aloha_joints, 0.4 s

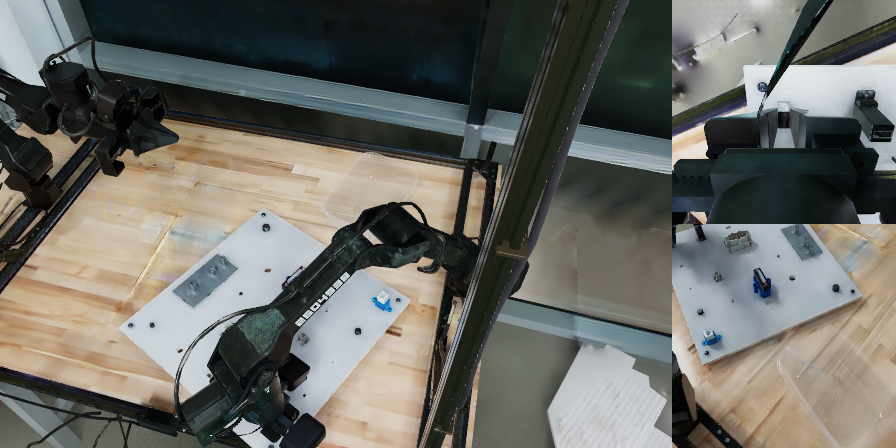R joints 53 132 107 -67 0 167, 263 353 48, -2 -2 -100, 91 -41 -1, 10. Camera 76 640 905, 17 -63 -76, -97 -26 -1
[0.930, 2.309, 1.871, -1.161, 0.003, 2.920, 0.12]

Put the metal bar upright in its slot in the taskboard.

[0.930, 2.303, 1.839, -1.128, 0.007, 2.920, 0.00]
